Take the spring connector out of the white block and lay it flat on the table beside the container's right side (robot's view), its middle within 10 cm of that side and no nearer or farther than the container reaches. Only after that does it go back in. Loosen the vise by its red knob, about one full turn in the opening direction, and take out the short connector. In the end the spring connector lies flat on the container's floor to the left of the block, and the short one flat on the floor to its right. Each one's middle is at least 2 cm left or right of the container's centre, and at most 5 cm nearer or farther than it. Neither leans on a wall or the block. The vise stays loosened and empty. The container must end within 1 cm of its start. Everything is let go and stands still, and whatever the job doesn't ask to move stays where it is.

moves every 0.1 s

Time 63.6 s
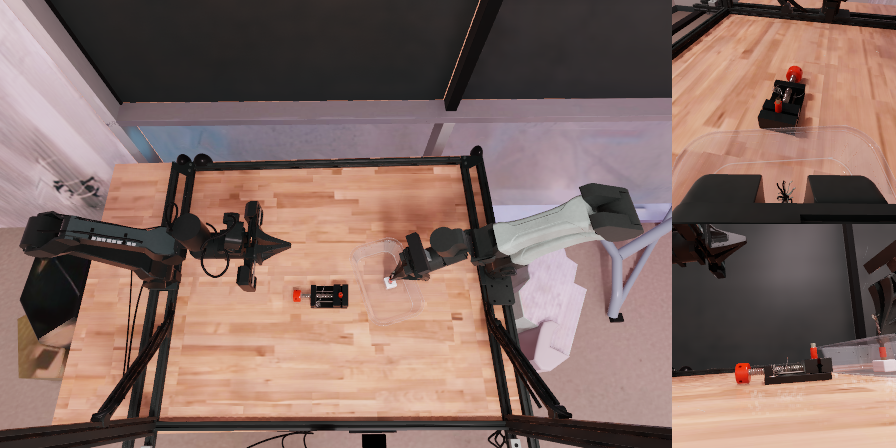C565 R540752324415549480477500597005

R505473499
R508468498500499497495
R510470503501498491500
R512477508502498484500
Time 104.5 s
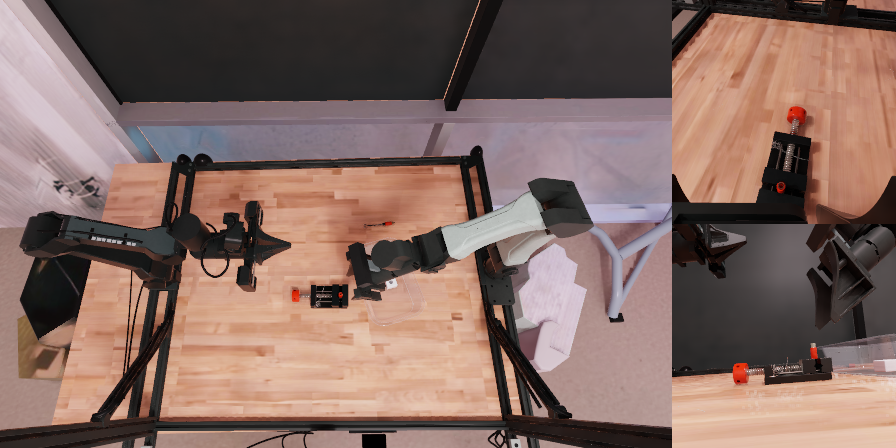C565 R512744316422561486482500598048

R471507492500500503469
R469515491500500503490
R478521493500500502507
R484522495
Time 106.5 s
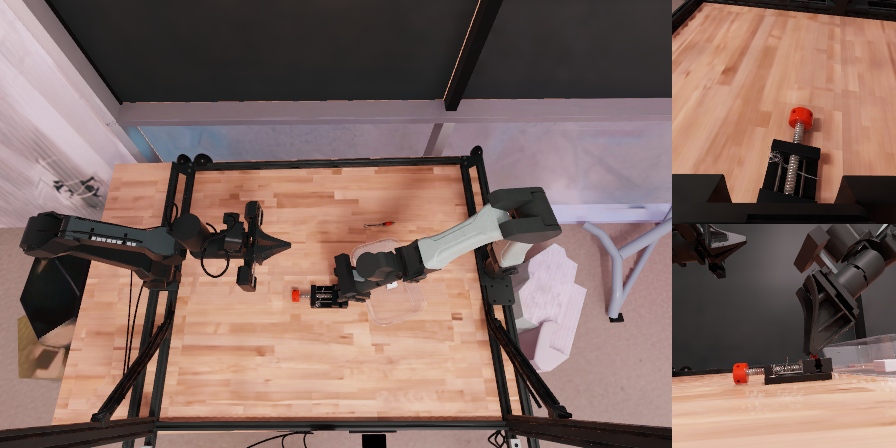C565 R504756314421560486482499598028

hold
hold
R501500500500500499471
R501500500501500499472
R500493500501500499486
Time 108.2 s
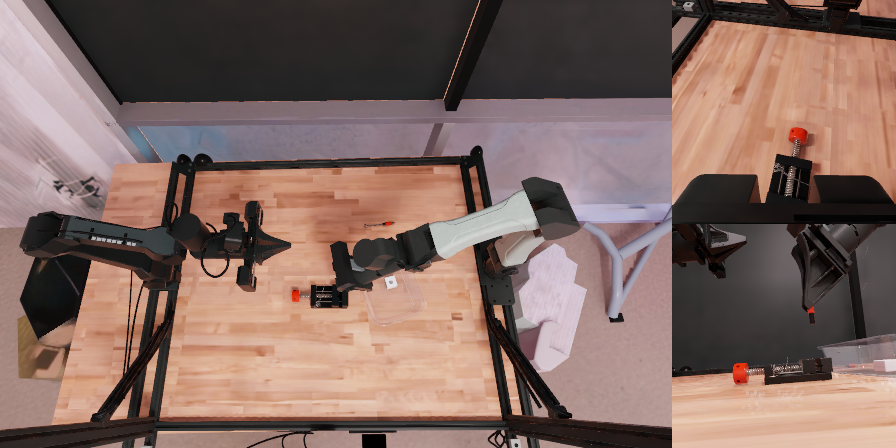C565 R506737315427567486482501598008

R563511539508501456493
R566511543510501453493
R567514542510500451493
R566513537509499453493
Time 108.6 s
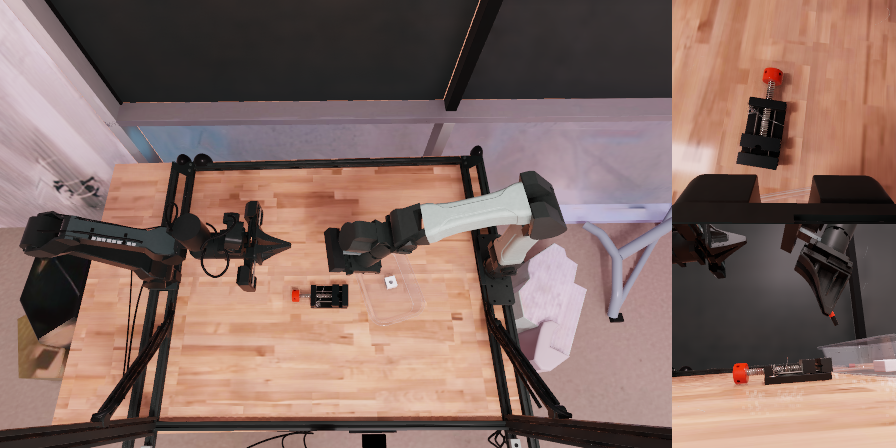C565 R518739326456590494487500599008

R562508535508499456493
R556508531507499463493
R549510527506499468493
R534519520505498478493
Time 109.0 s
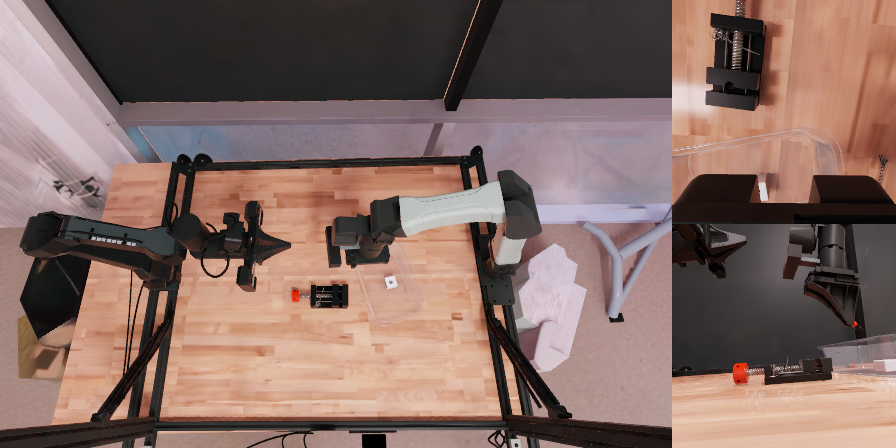C565 R531744333489599498489501599008

R516526514503498488493
R506532509502498495493
R503539507501498498493
R500538506
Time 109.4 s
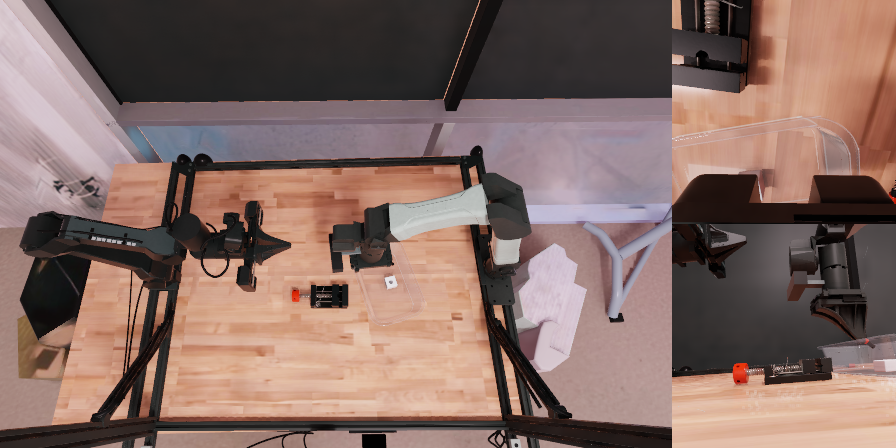C565 R536754334499600498489502599008

R496534506
R495522506501498502493
R495513506
R496506506
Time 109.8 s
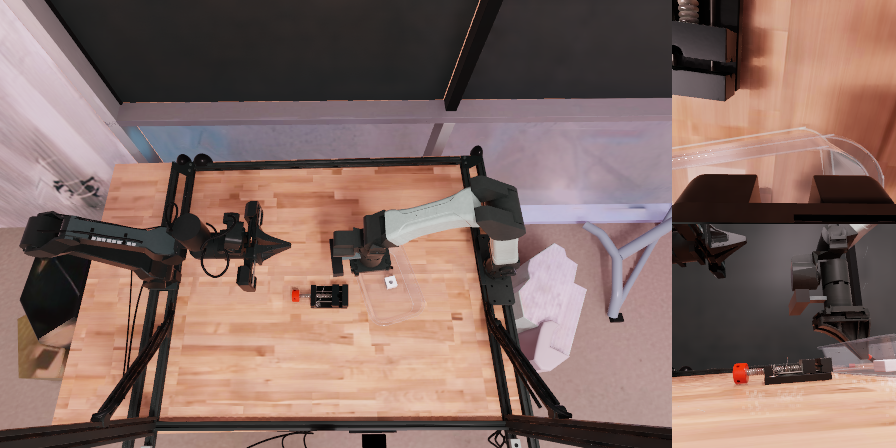C565 R536761334498600498489502599008

R498504506
R499502506
R500502506
R501502506
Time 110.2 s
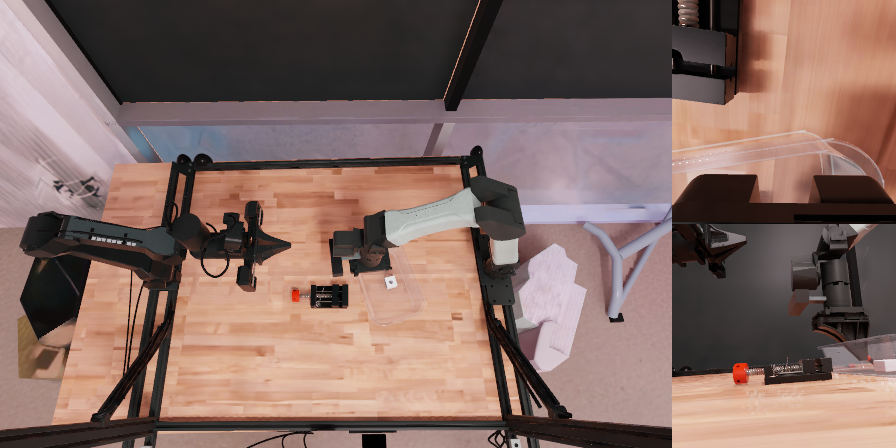C565 R536761334497600498489502599008

R501502506
R500501506
R500500505
R500500503
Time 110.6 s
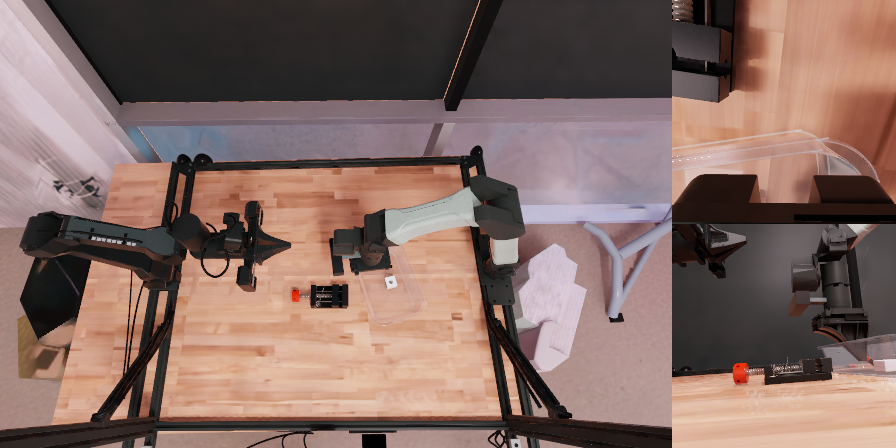C565 R536762335498600498488501599008

hold
hold
hold
hold
R501500500500500499514
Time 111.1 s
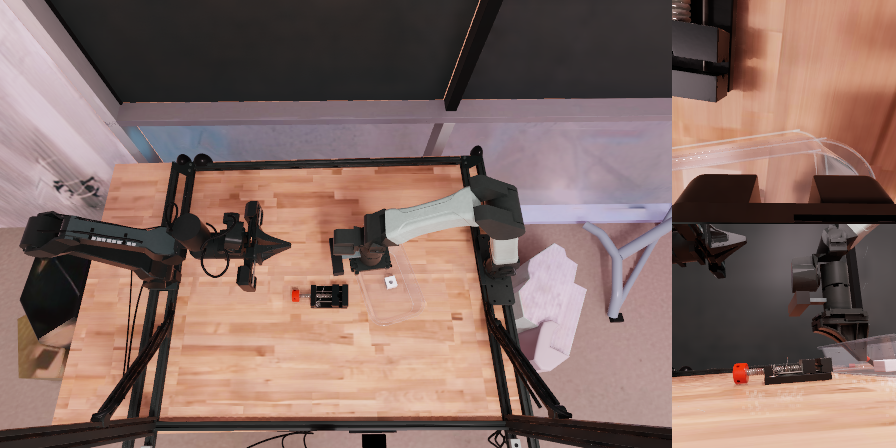C565 R536762335498600499487501599008

R502499500500500498513
R504489500500500498512
R506479500
R505457500
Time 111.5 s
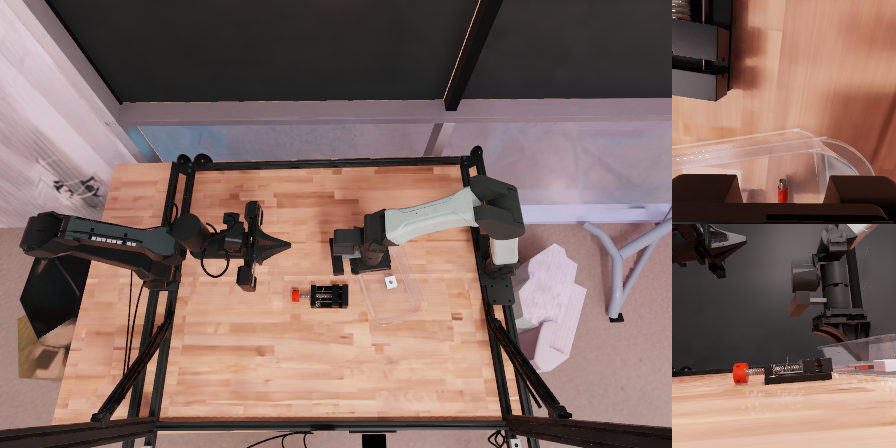C565 R536761335499600499487501599020

R502436499500499499500
R498436511499498505526
R500447523498497510526
R512467548498497512514
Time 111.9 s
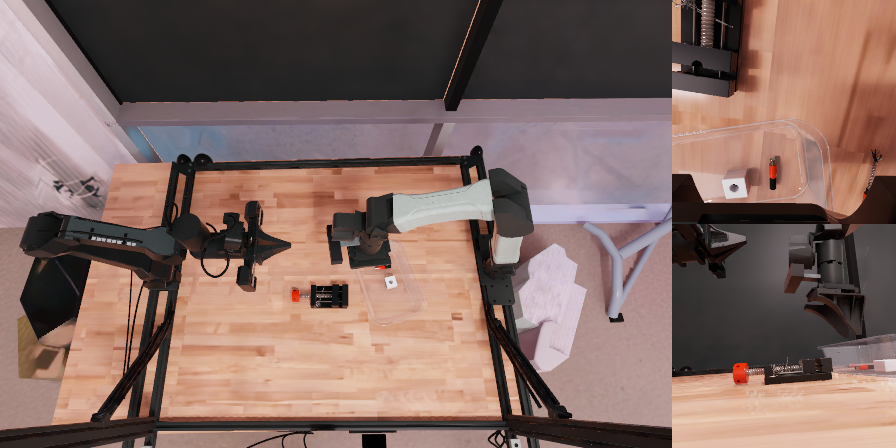C565 R534747340492600499486499599048

R520482565497497513500
R522493566497497512500
R515496559497496513500
R503502542498494512500
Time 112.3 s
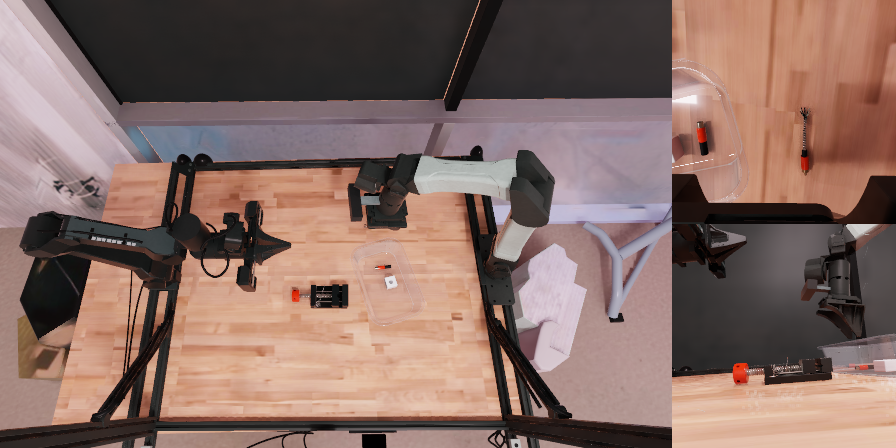C565 R544747362488599499492500600046

R500508531498494510500
R497506516498495507500
R497502507498497505500
R494499501498498504500
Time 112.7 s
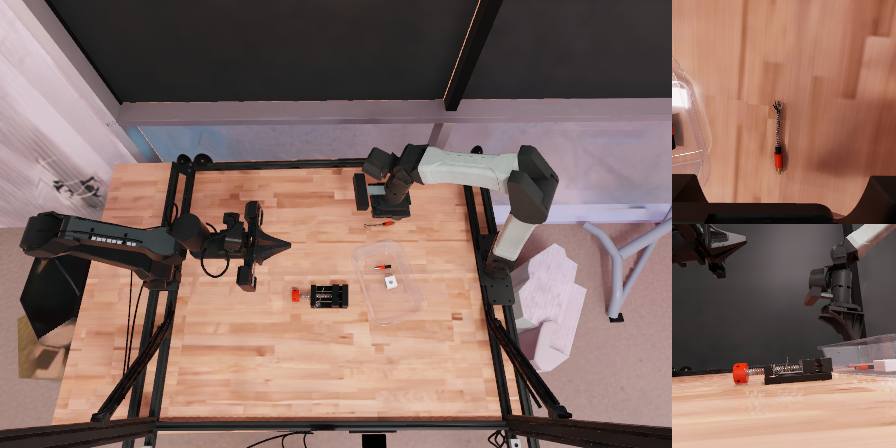C565 R546750370483599499489499599046

R495499497498498503500
R496499496498499503500
R496499495498499503500
R496498495497499502500
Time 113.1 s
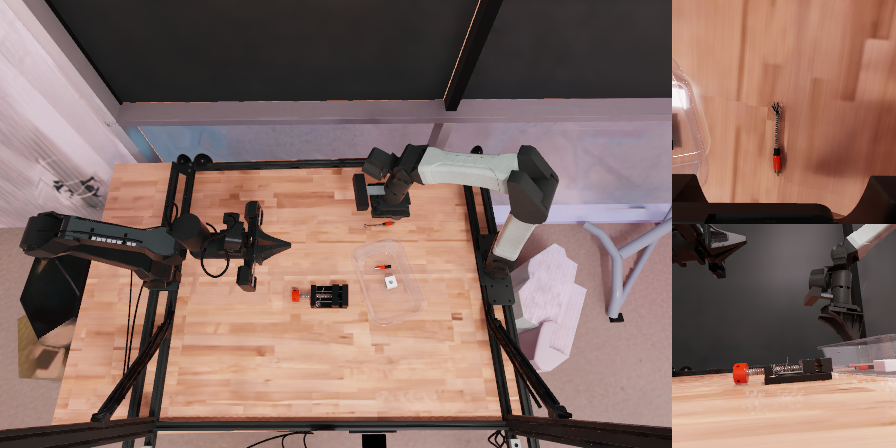C565 R546750371483598499489499599046

R496498495497499502500
R496497496498499502500
R497497497
R498497499
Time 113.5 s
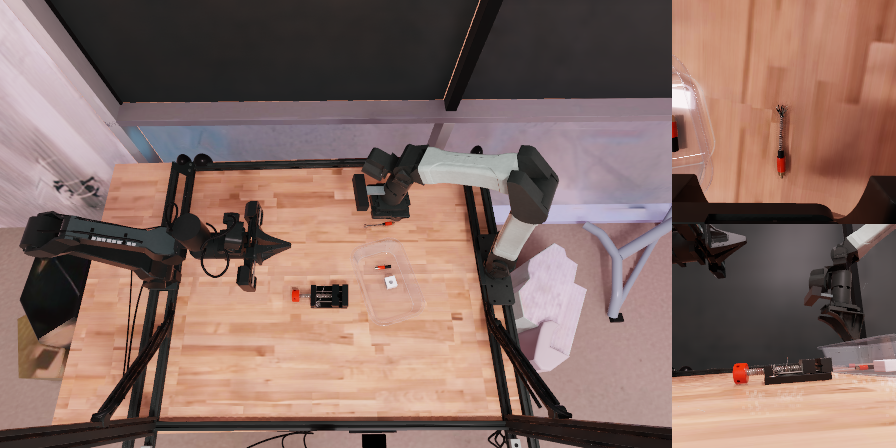C565 R545750370482598497488501599046

R498497499
R498497500
R499497500
R499497501
R499497501
R499497501
R499497501
R499497501
R499498501
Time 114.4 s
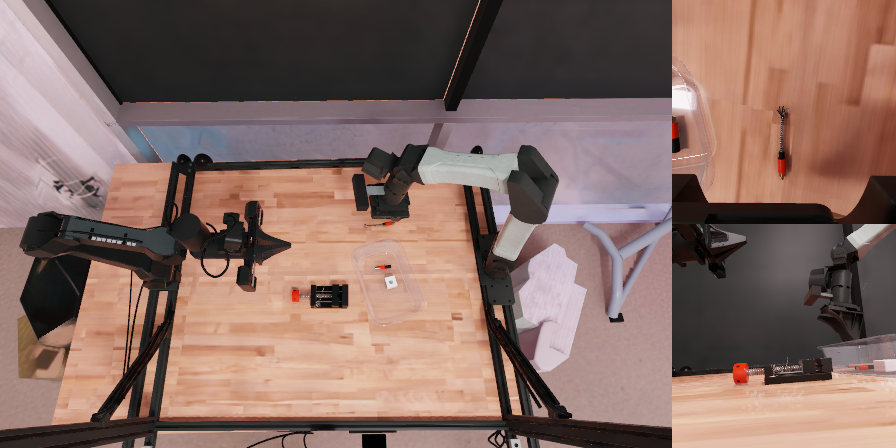C565 R545750370481598496488501599046

hold
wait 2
R496505501502500498484
R491511501503500496484
R491521501503499494495
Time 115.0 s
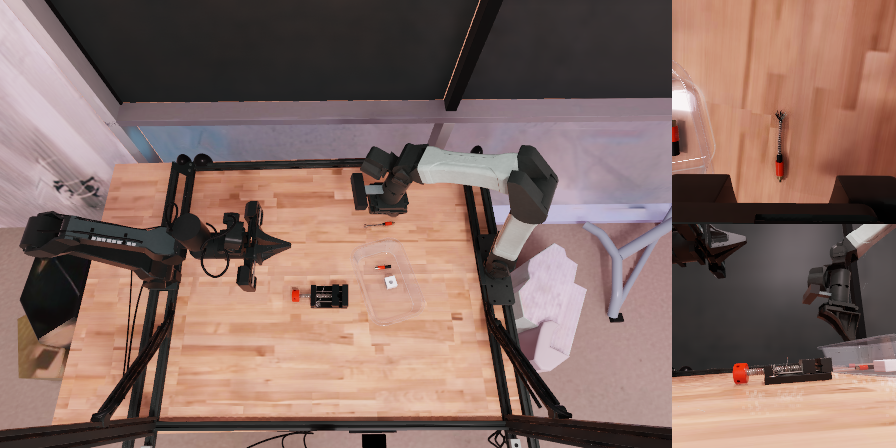C565 R543749370480598497487500599028

R492533499502499492505
R497538499501501493500
R498537501501502496500
R500535502501502498500
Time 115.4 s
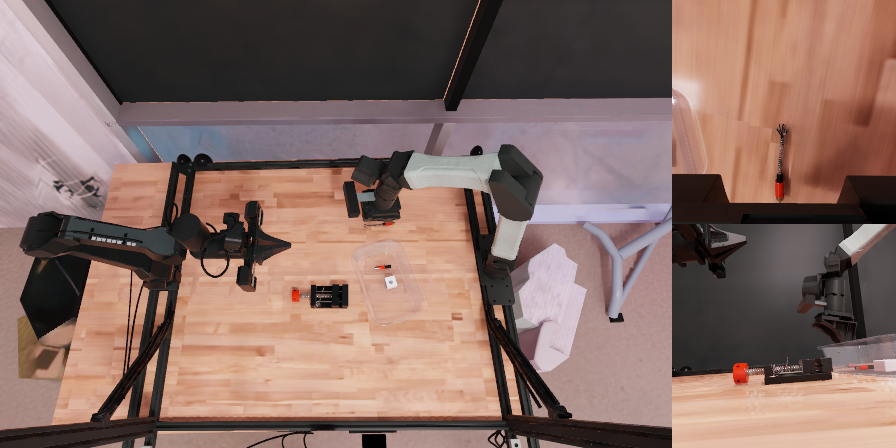C565 R540756369484599497485501599030

R504537500500503497500
R508534499500503496500
R509528498500502495500
R508521499500502496500
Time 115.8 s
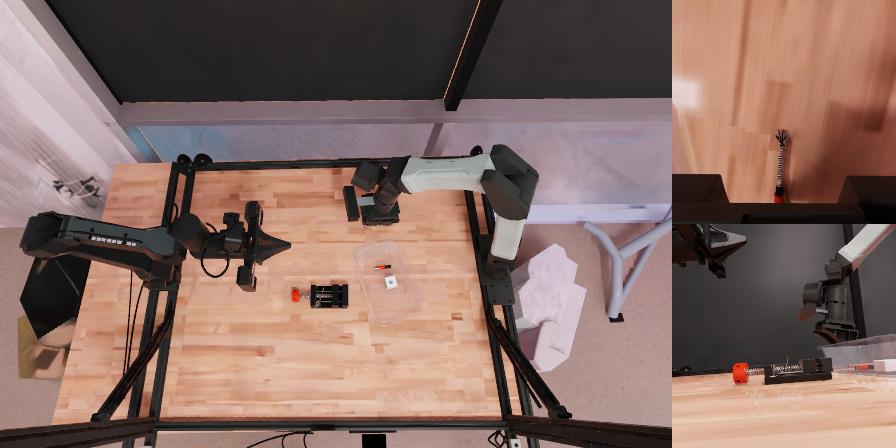C565 R541761369484599497485501599030

R507517499500503496500
R508517499500502496500
R509517498500502495500
R509517498500503495500
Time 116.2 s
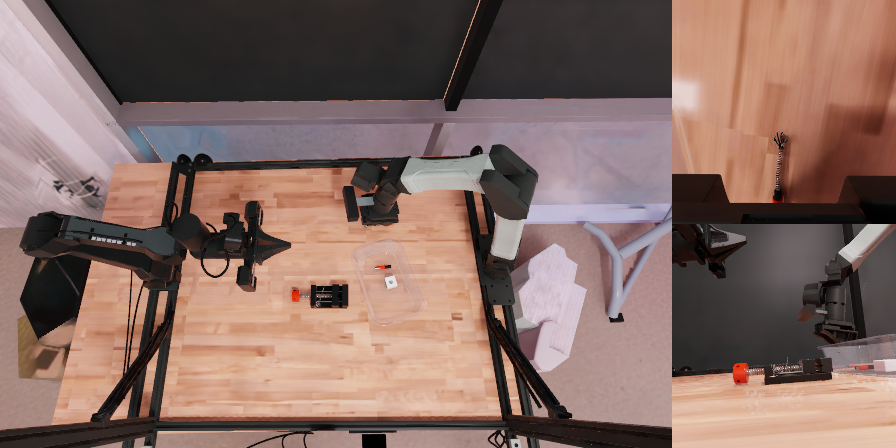C565 R541763369484599497485501599030

R509515498500503495500
R506509499500502497500
R501503500
hold
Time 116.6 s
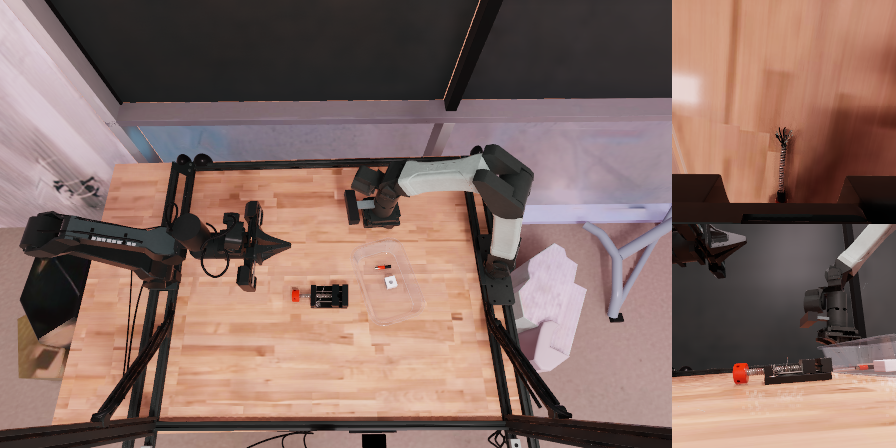C565 R543766369488599497487501599030

hold
hold
hold
hold
R501498499500500500470
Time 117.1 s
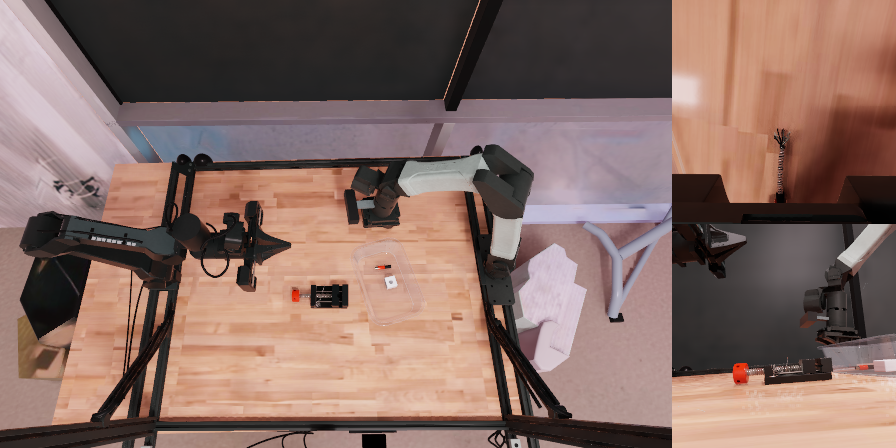C565 R542766369487599497487501599023

R502498499499500499470
R504489498499500499484
R506481498499500498492
R506460498499500498492
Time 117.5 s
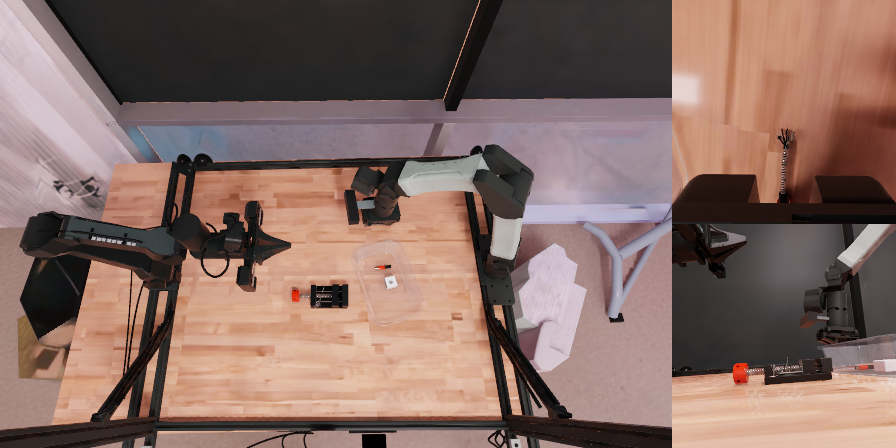C565 R543765369489599497487502599008

R505439498499500498492
R504432492500502500492
R508434483501504500492
R512454459501507500492
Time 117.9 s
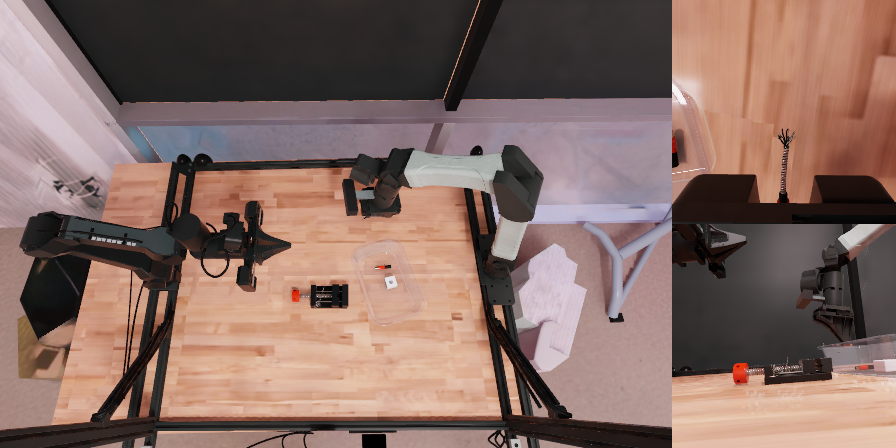C565 R541750367486599498489500599008

R513471441501510500492
R516482425500512500492
R522487418499514499492
R523489423499515498492
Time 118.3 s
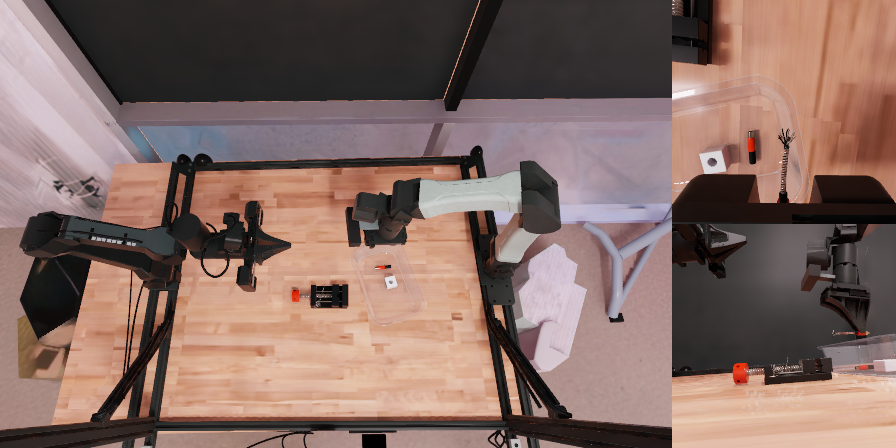C565 R542746346486599500491499600008

R521488429500515498492
R517489438500514499492
R514490444500513500492
R512493453499512501492
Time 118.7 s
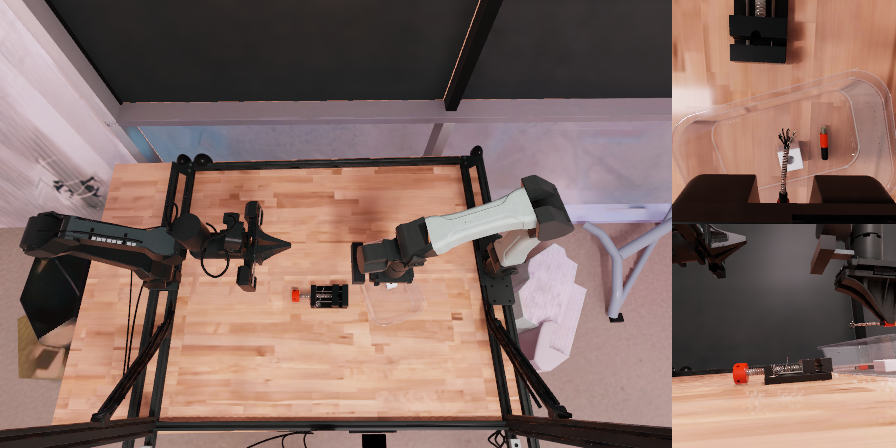C565 R544745320487599501498499600008

R509497459499511501492
R505509473499508501492
R501521484499506501492
R500532496499504500492
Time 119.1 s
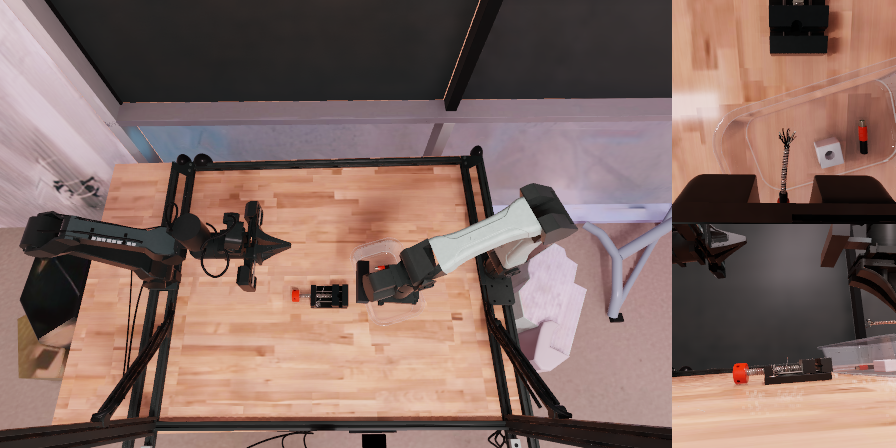C565 R547749310487599501503500600008

R499538502
R497531503
R494524501499501503492
R492519501499501503492
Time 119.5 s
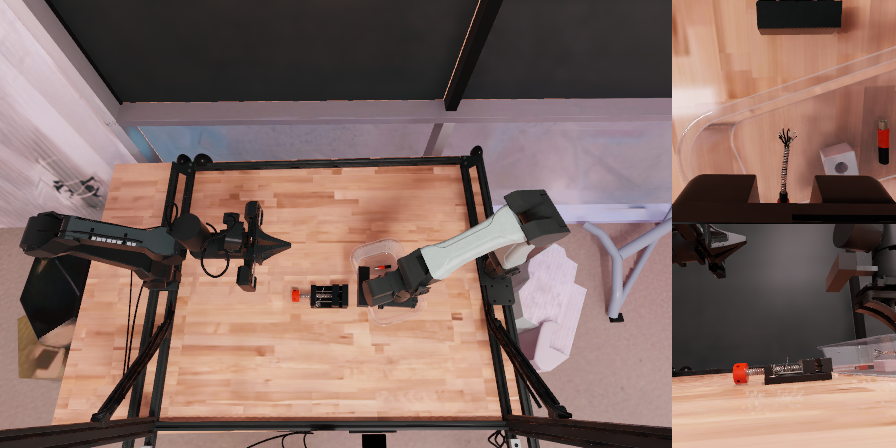C565 R548759311489599502504499600008

R493518501499501503492
R496514502
R499510503
R498505503
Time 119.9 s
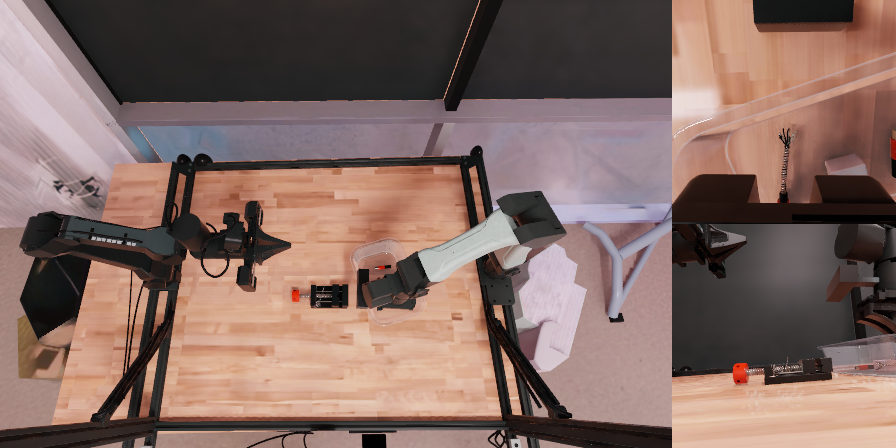C565 R548764311488599501504499600008

R497502503
R497500503
R498500503
R499500503
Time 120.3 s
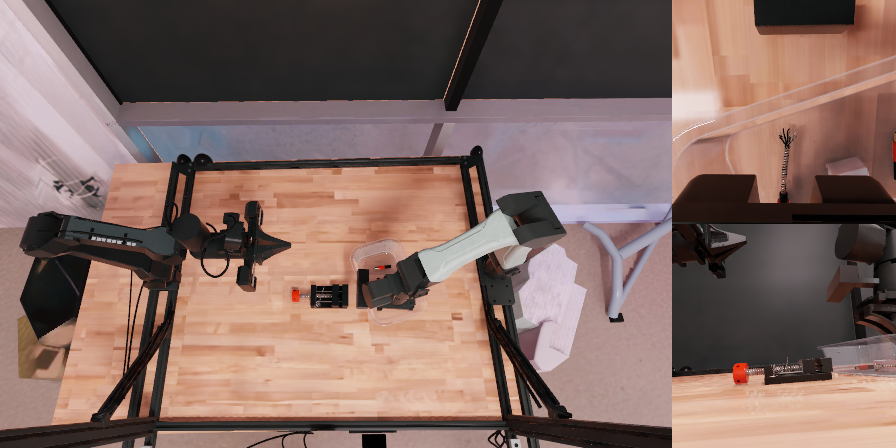C565 R548764310487599501504499600008

R499500503
R500500503
R500500503
hold
hold
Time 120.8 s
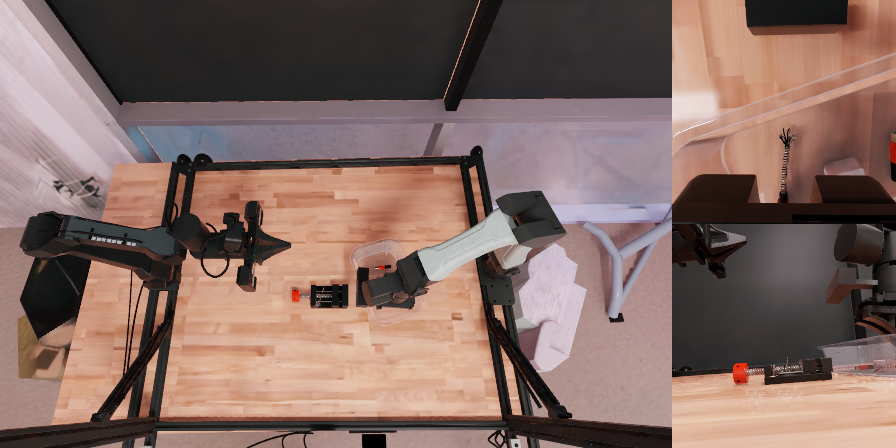C565 R548764311487599501505499600008

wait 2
R500498500500500499514
R501498500500500498511
R504489501501499498510
R506479502501499497500
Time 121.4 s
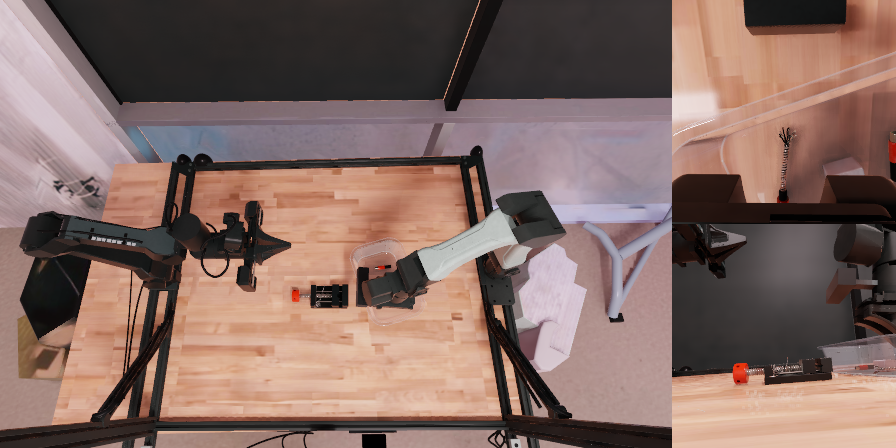C565 R548764311488599501505499600018

R505457503501498497500
R502435503
R505427511500492506540
R514430520499486511540
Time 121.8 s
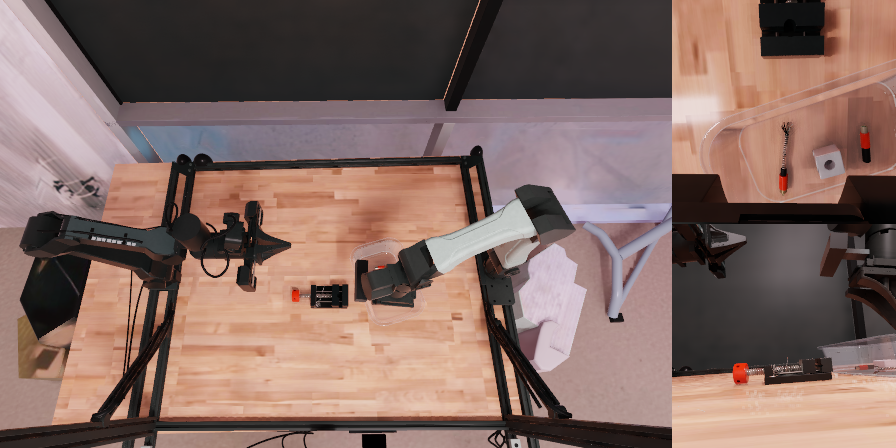C565 R546748312482598500503501600042

R521446525500483513540
R520459525501483513521
R517478518501487508508
R515490512502491502500
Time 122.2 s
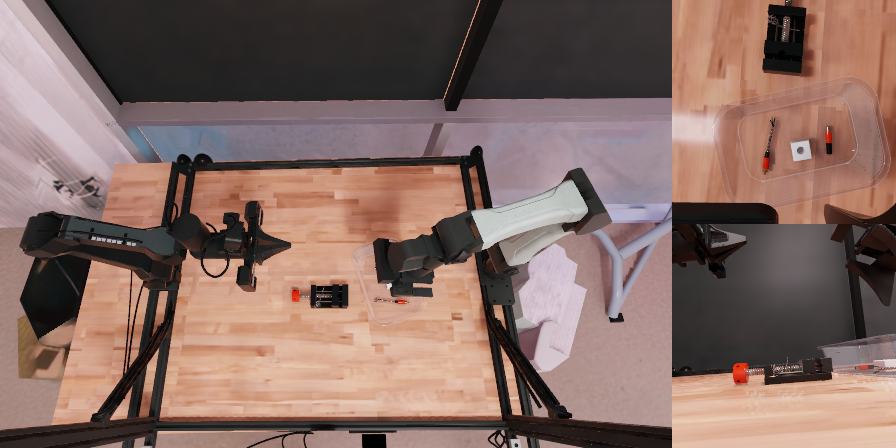C565 R548734319465594497492500600073

R512497505501494498500
R511500502501495497500
R511500501500496497500
R511500501500497497500
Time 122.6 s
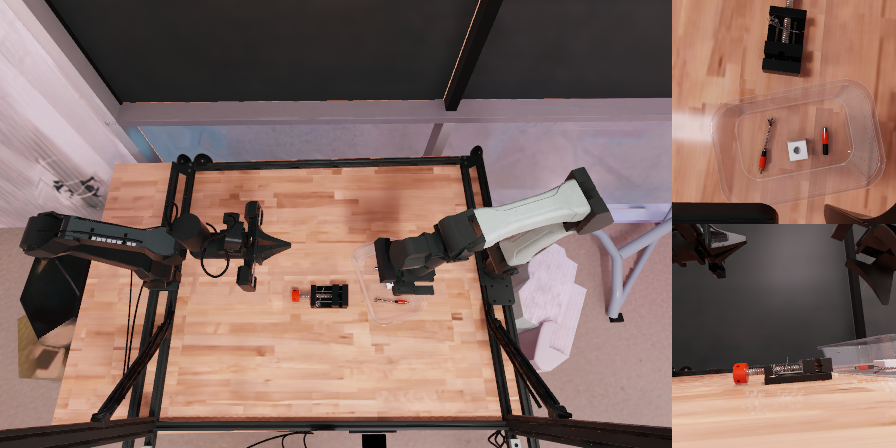C565 R548734319465594497490499599073

R511500500500497497500
R510499500500497497500
R510499500500498497500
R507499500
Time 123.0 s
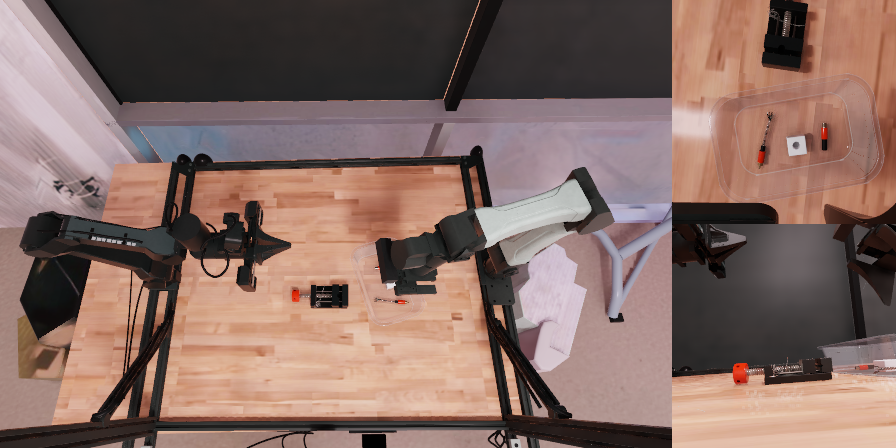C565 R550734320467594497488499599073

R505499499
R502500499
hold
hold
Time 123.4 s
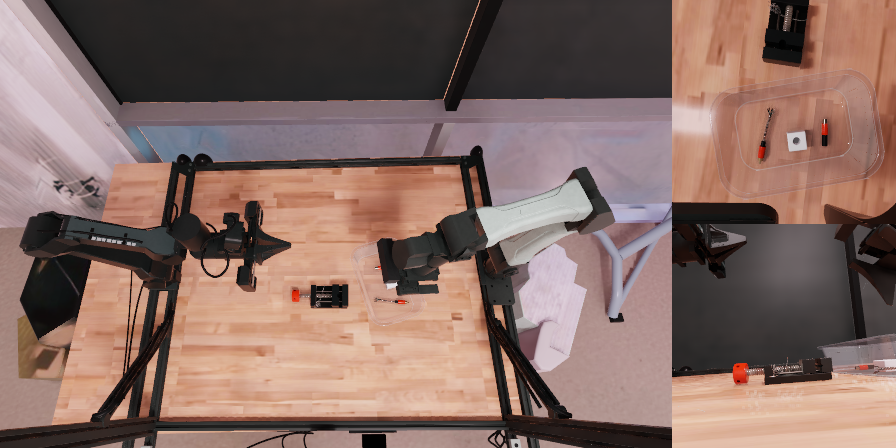C565 R551734320468595497488499599073

hold
hold
hold
hold
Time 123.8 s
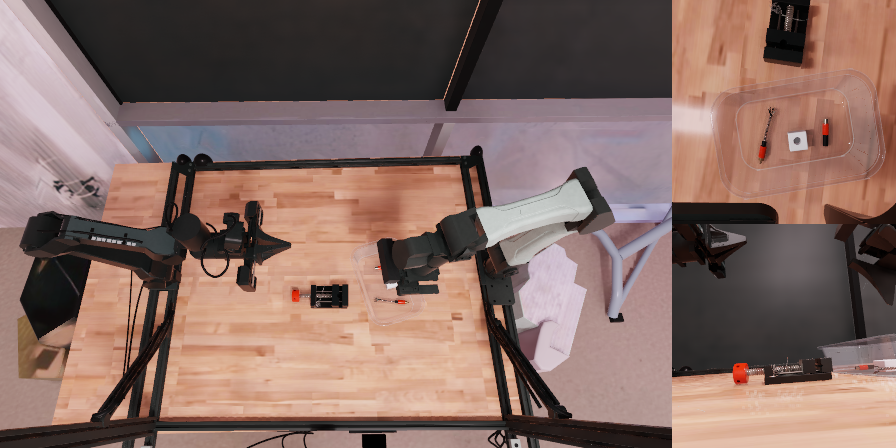C565 R551734320468595497488499599073

hold
hold
hold
hold
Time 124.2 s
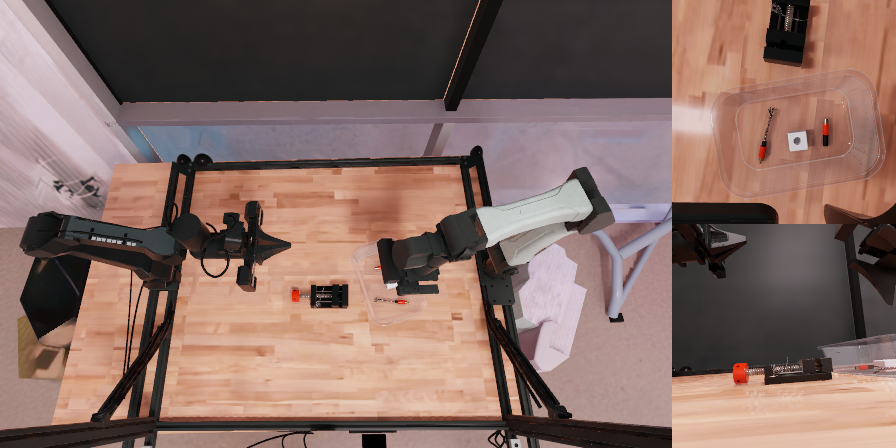C565 R551734320468595497488499599073

hold
hold
hold
hold
